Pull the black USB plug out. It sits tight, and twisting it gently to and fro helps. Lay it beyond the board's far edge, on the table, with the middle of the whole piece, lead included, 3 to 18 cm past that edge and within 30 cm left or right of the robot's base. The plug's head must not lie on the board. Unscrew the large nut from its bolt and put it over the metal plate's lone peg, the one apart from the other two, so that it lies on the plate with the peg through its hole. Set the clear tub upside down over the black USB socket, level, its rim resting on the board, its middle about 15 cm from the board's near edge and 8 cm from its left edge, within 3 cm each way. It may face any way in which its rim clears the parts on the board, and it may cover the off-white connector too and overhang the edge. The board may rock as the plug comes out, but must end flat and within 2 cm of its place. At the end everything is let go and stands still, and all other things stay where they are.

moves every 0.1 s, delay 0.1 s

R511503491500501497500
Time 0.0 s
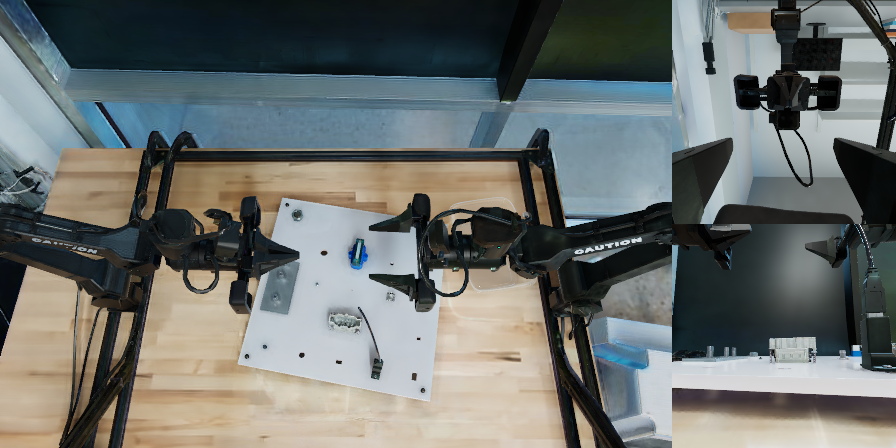C565 R513687325400504503497500400080

R523506482500502493500
R526509480500503492500
R519516480500503493492
R513523479499504493492
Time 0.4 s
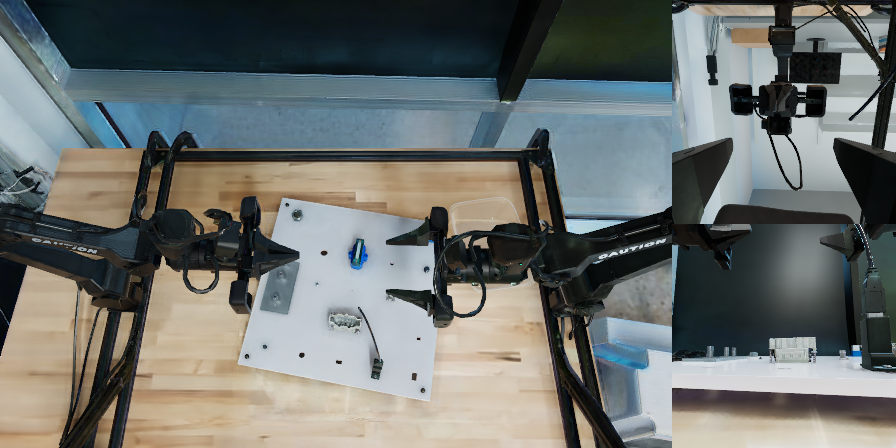C565 R521689318401512505495501400079

R509522482499503494494
R505524484500503495493
R502529483500502496494
R502530483499502496500
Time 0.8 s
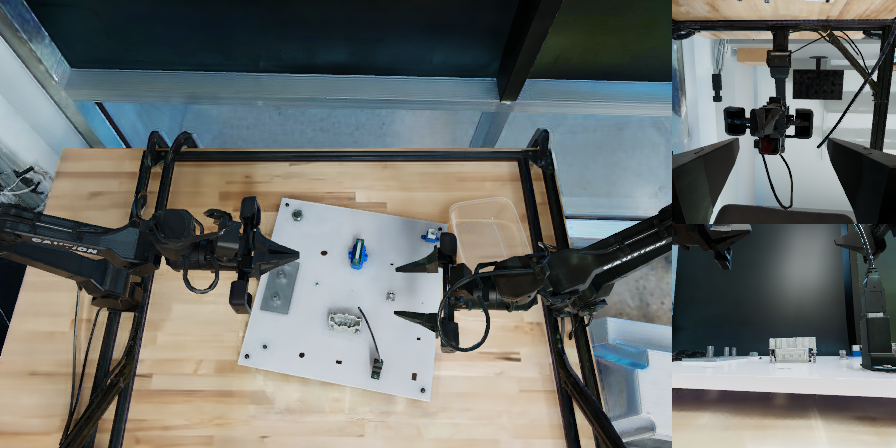C565 R524698311402519509491502400069

R501530483499503496493
R500532482500503495493
R500531482500502495500
R500530483499502495494
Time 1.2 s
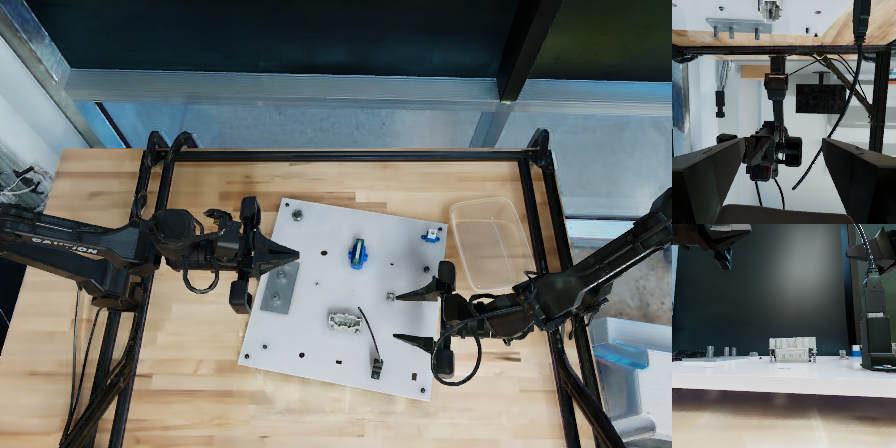C565 R525710303404525512488502401061

R501531482500503495494
R501529484500503496500
R500518491500502498500
R500513493499501498494
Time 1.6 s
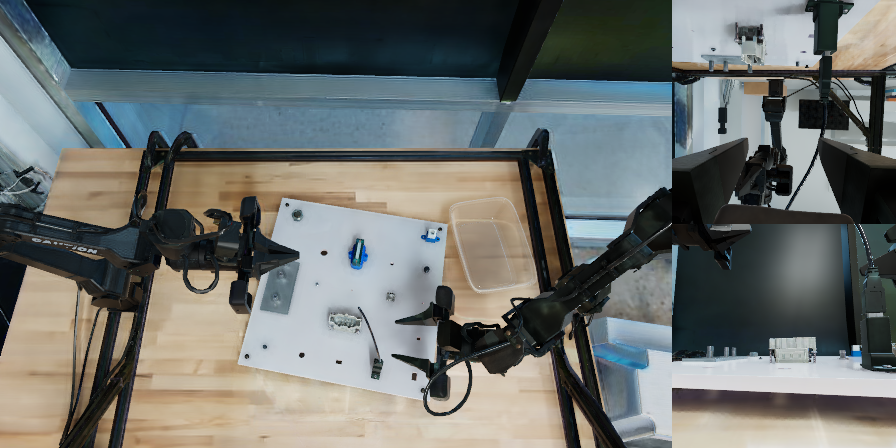C565 R525721297406531515485502401055

R500514491500501498494
R500514491500501498500
R500512494500501498500
R500510495
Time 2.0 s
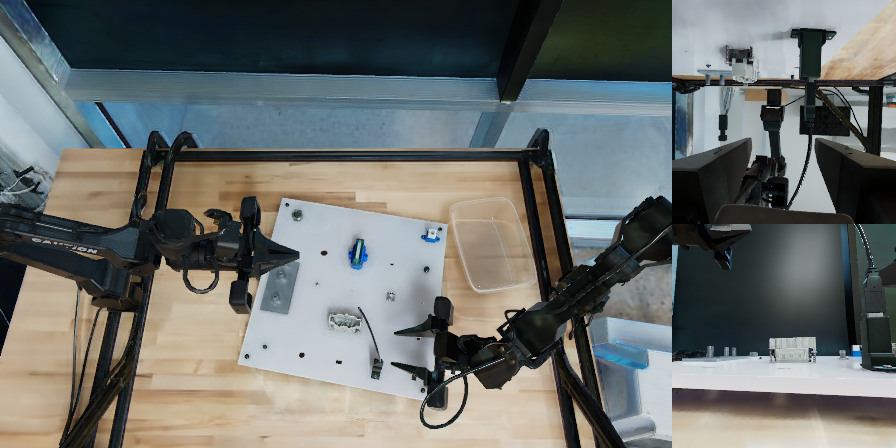C565 R525727294407533516484502401050

R500507495500501499500
R500506496
R500506497
R500506497500500499500
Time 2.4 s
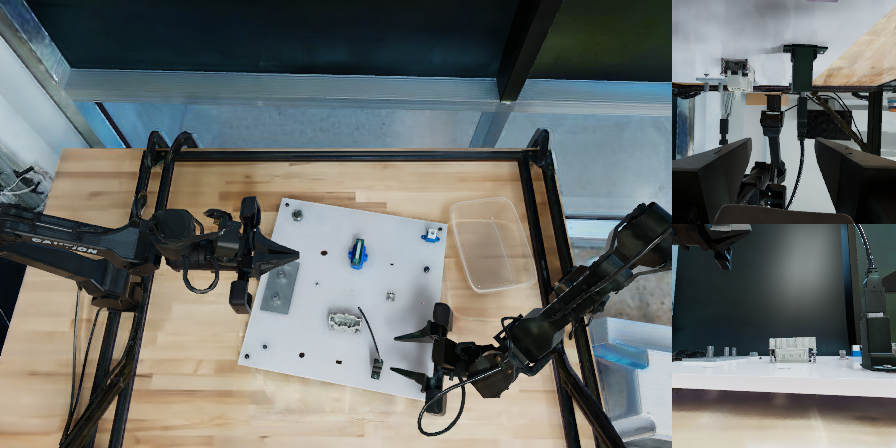C565 R525729292408534517483503402050

R500505497
R501505498500501499500
R501503499
hold
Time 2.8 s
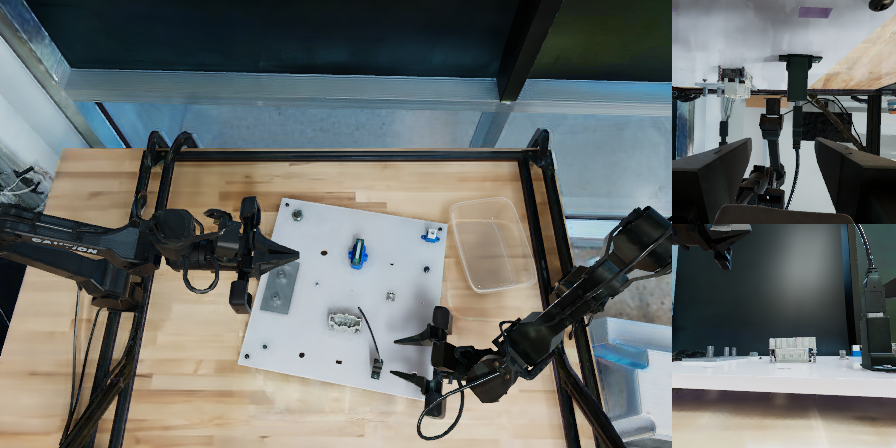C565 R525731291408535517482503402050

hold
hold
R493504500500500500488
R489507500500500499488
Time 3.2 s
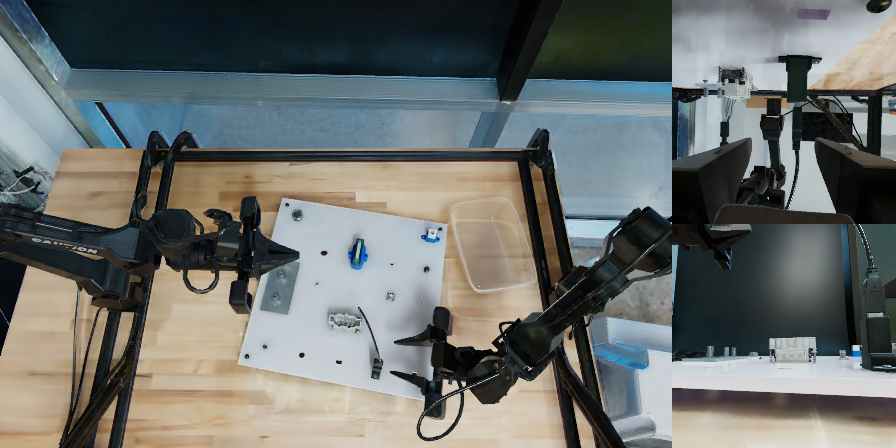C565 R525732291408535518482503402048

R488506500500501500493
R493503499
R494502500500500500488
R494503500499500500488
